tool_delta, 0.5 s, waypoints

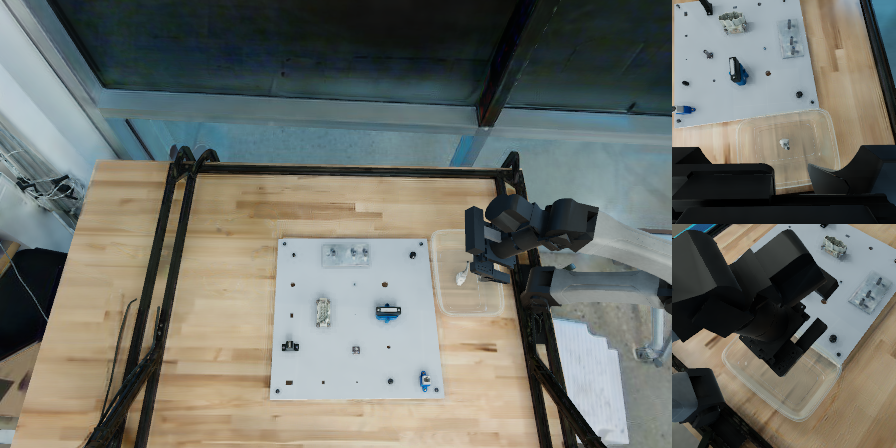R 352 905 345, -44 90 4, 12 1 99, 74. Camera 1039, 2 90 44, 100 -2 0

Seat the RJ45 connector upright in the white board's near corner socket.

R474502542494517506500
